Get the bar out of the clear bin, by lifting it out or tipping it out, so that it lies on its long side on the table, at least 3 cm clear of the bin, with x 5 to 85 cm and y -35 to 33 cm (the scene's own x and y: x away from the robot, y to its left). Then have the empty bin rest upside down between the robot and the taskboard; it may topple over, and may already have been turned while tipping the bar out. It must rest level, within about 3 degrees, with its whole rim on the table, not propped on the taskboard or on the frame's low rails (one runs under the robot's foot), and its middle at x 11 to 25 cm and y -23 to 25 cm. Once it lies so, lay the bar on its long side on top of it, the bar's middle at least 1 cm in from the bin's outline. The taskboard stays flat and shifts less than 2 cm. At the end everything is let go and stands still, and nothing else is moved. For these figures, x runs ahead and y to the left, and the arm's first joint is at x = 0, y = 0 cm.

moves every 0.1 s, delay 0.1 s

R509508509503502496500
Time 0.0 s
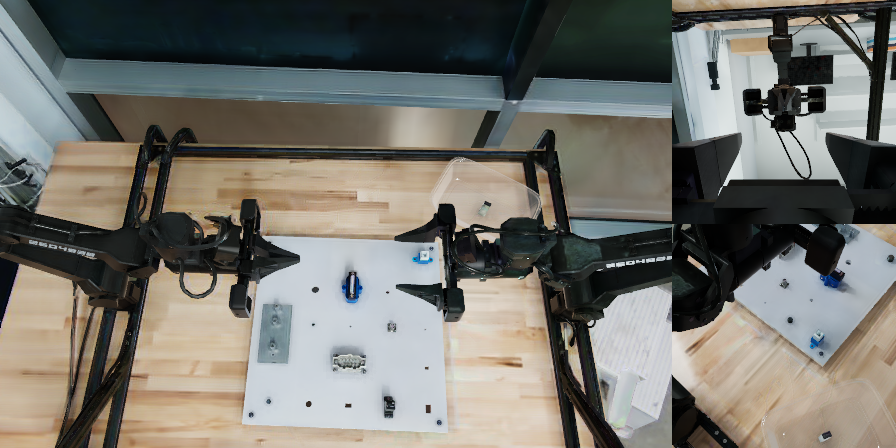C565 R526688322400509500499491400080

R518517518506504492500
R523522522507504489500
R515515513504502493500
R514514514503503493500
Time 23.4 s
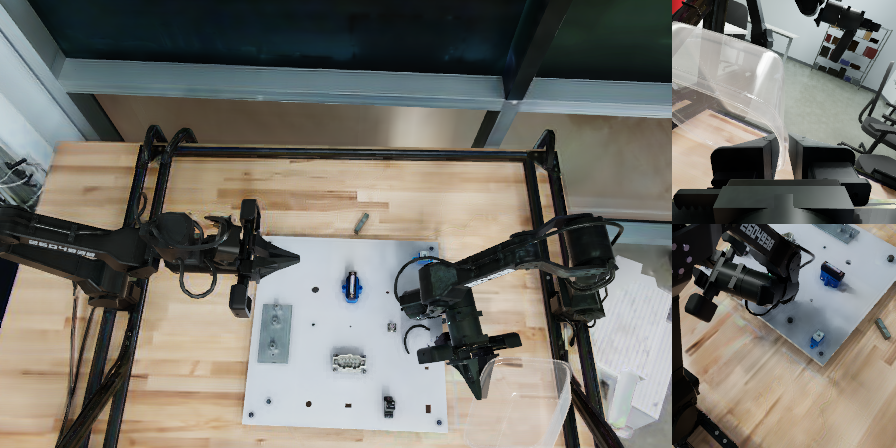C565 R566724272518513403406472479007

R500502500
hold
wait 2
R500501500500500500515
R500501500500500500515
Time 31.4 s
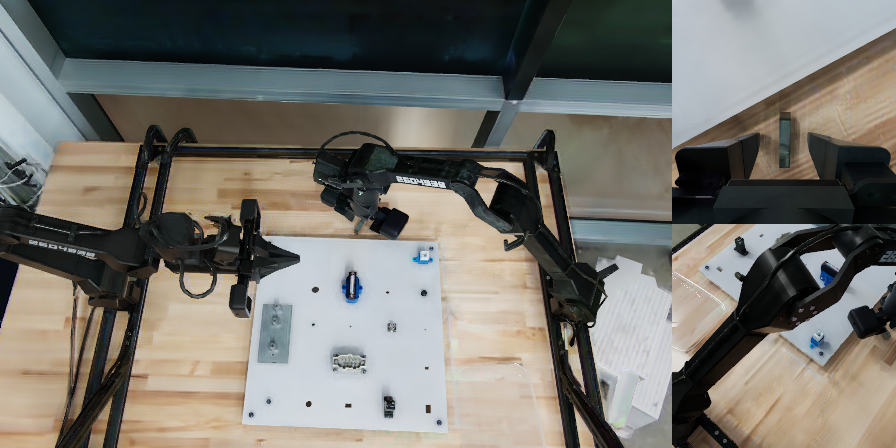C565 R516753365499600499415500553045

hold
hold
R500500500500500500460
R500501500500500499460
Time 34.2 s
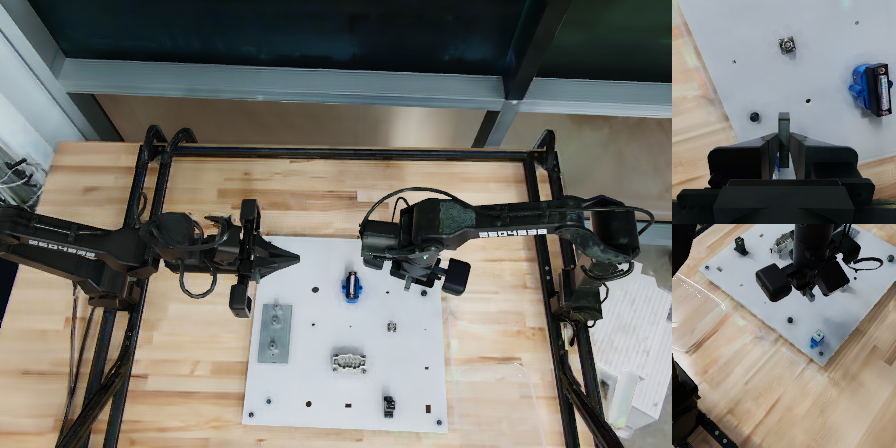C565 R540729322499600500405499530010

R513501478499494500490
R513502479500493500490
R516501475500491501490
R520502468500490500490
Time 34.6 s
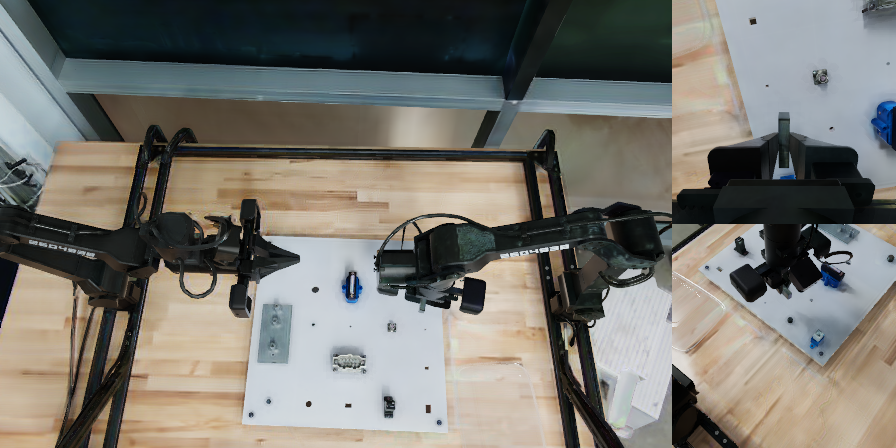C565 R547729312499600499402499519010

R513502479500494500490
R513502479500493500490
R516502474500490500490
R520503468500487500490
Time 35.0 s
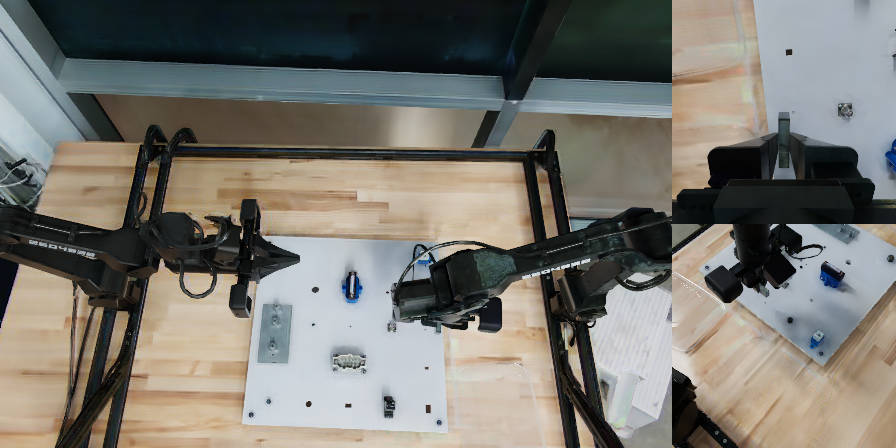C565 R553730303500600499400500508010

R514501479500492501490
R514501480499492501490
R517502475499489500490
R522503469500486499490
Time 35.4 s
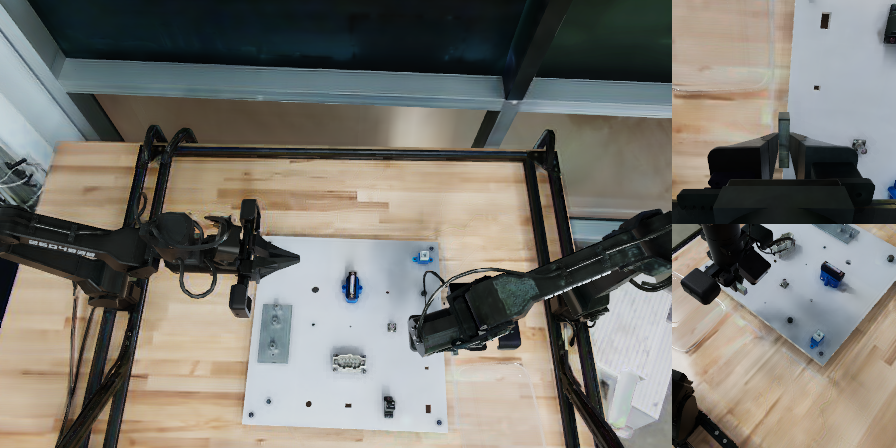C565 R560731294499600499400499494010

R513501481500492500490
R513501481500492500490
R517502476500489500490
R522503469500486500490
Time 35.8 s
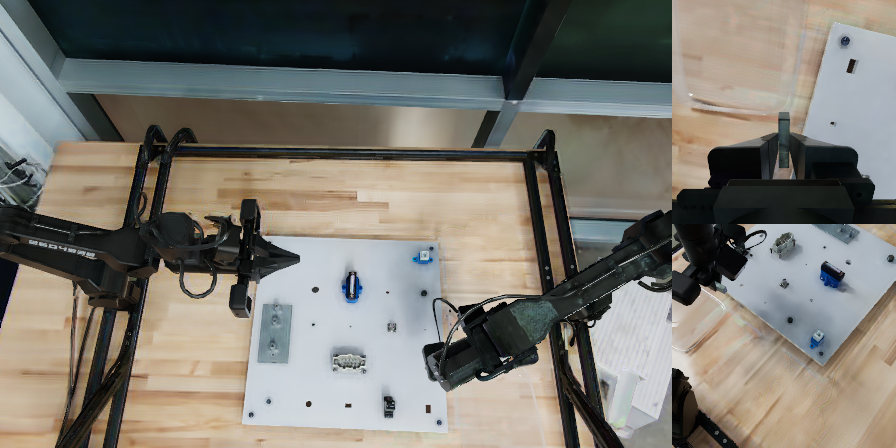C565 R567732283500600499403500477010

R522502470499487500490
R522503471499487500490
R520503474500489500490
R514502481500492500490
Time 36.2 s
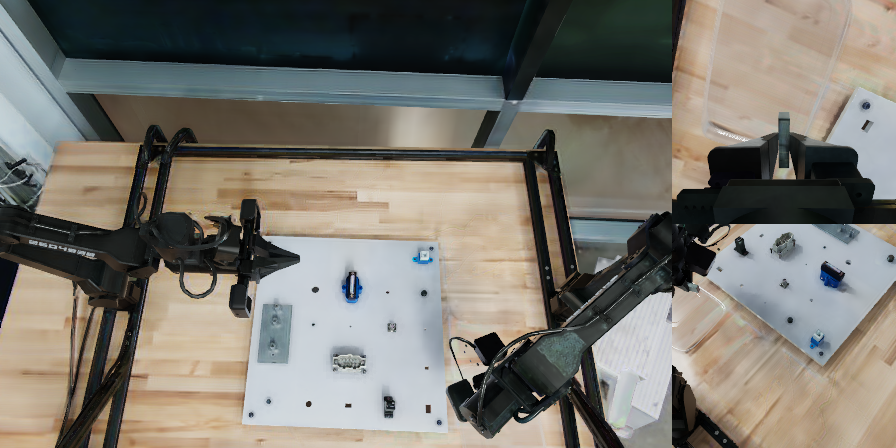C565 R575733274500600498407500462010

R511504485500495500490
R509505487500496500490
R509505488500496500490
R507505491
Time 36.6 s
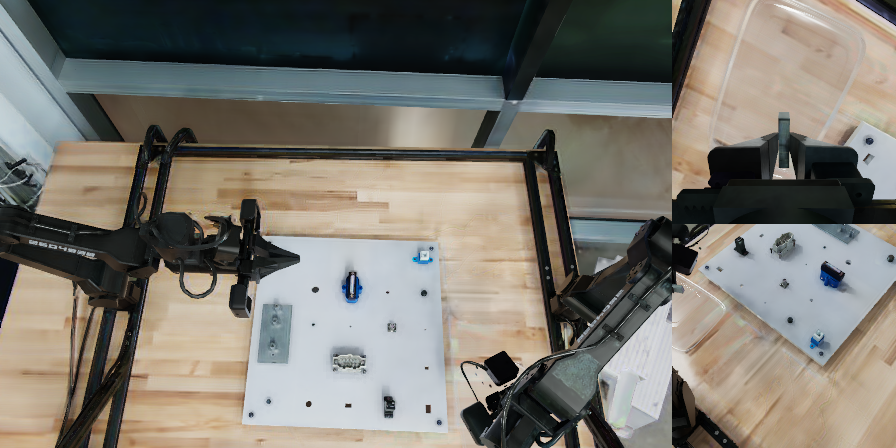C565 R579734269501600499410500456010

R506504493499498500490
R505503494
R503503495500498500490
R503502495
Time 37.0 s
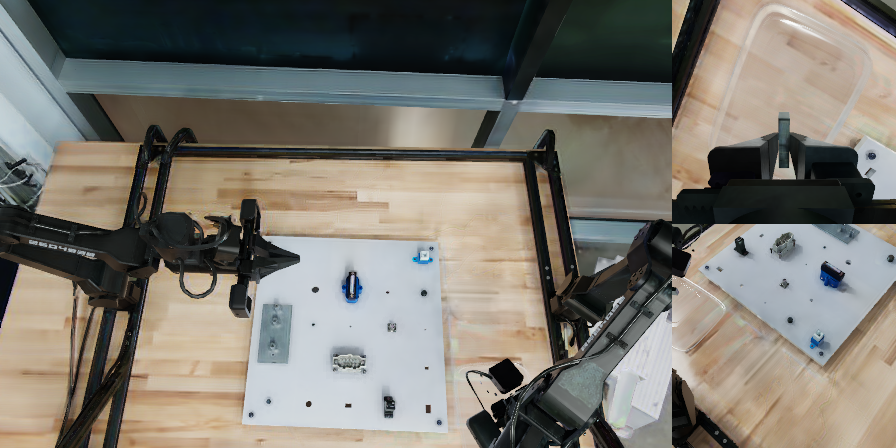C565 R581736266501600499411500454010

R503502495
R503502495499499500490
R502501496
R501500498
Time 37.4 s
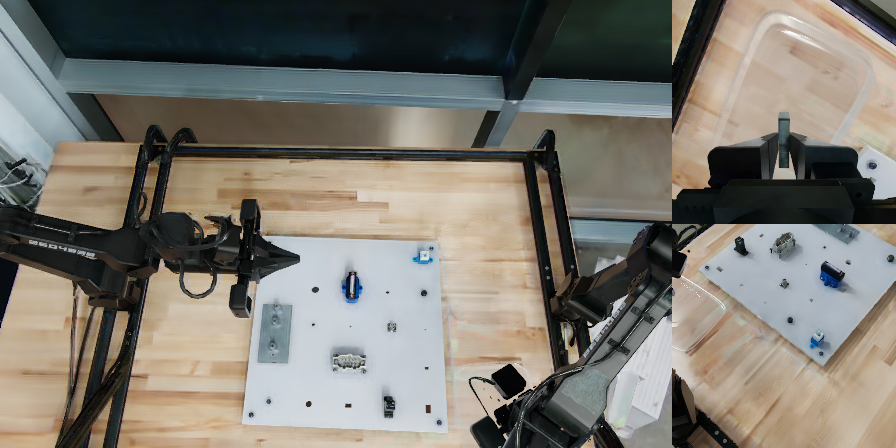C565 R582737265500600499412500453010

hold
hold
hold
R500500499500500500530
R500500500500500500530
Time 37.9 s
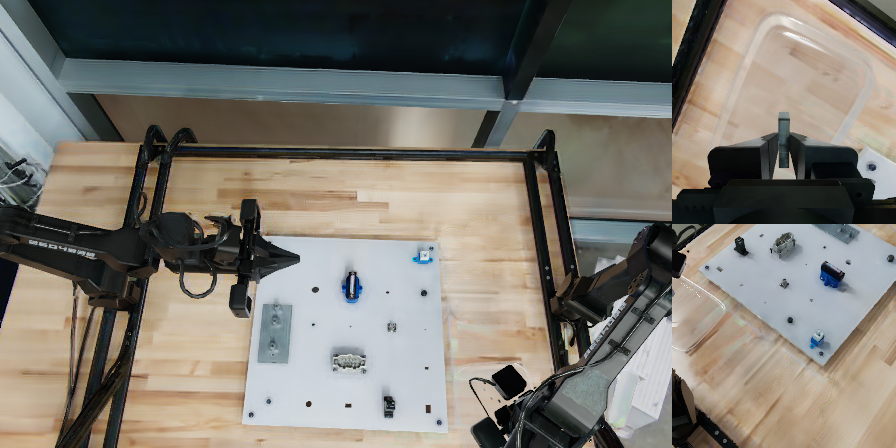C565 R582737265500600499412500453014

R500500500500500500525
R501500500500500500507
hold
hold
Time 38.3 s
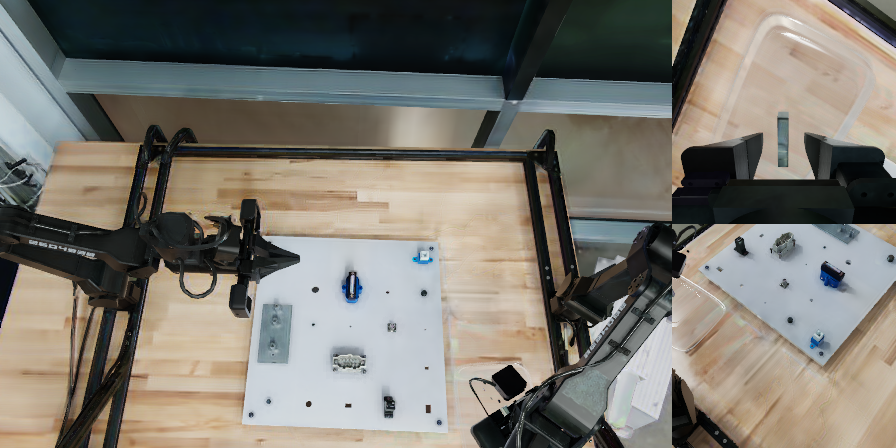C565 R582737265500600499412500453039

hold
R500480504498501501500
R500461508497501503500
R500450517493504506500
R500450524489507509500
R499470516492505507500
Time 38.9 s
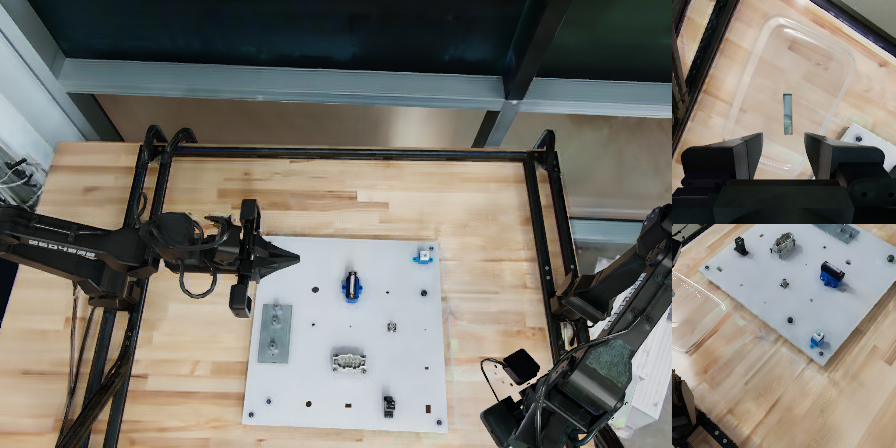C565 R582719270493599489410489459039

R500490506498501502500
hold
hold
hold
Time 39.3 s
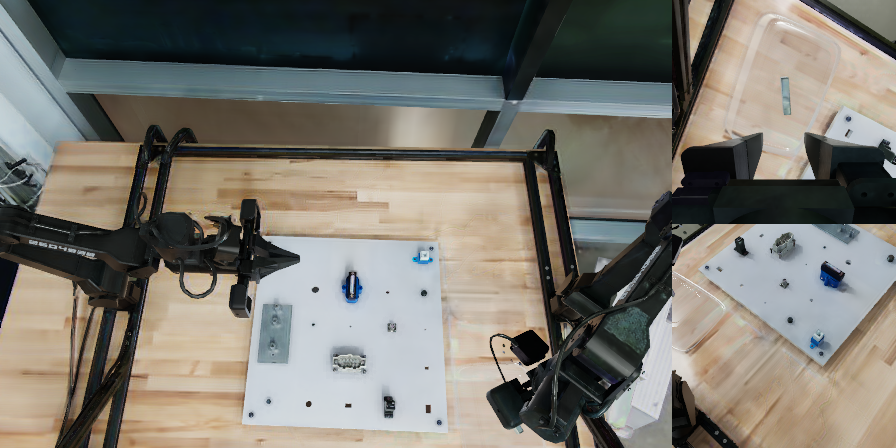C565 R582717272491599487409486460039

hold
hold
hold
hold
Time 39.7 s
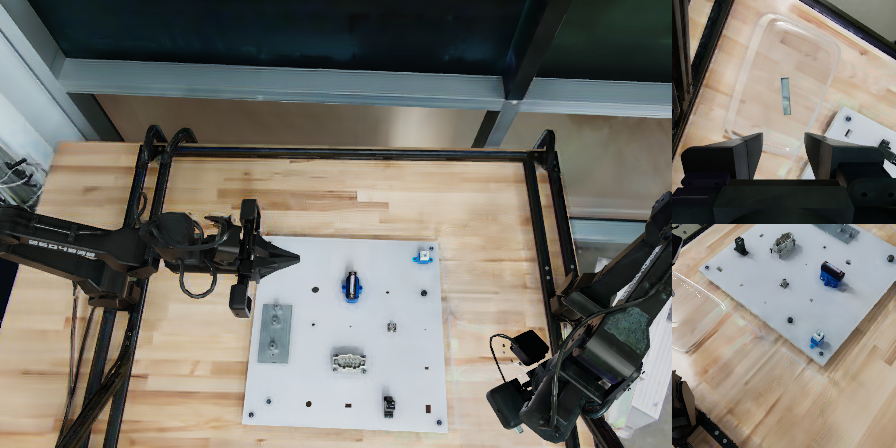C565 R582717272491599487409486460039

hold
hold
hold
hold
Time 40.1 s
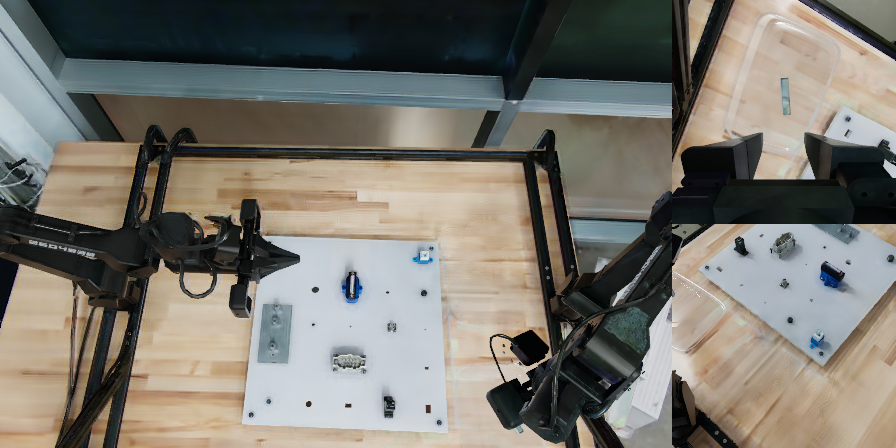C565 R582717272491599487409486460039

hold
hold
hold
hold
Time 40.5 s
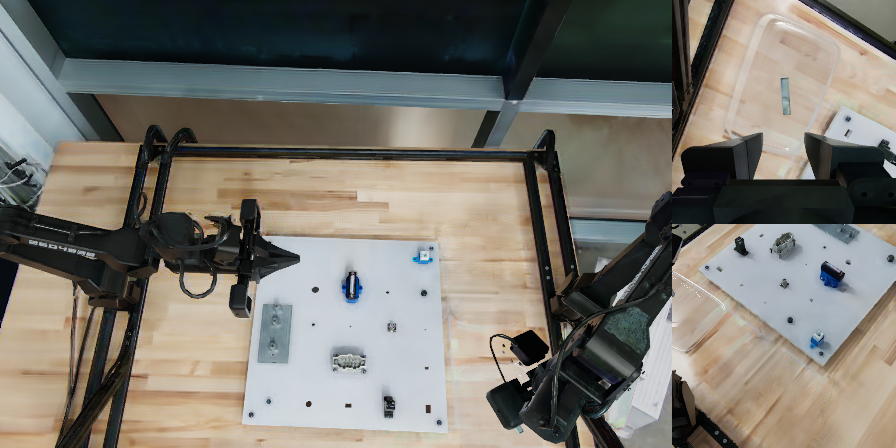C565 R582717272491599487409486460039

done
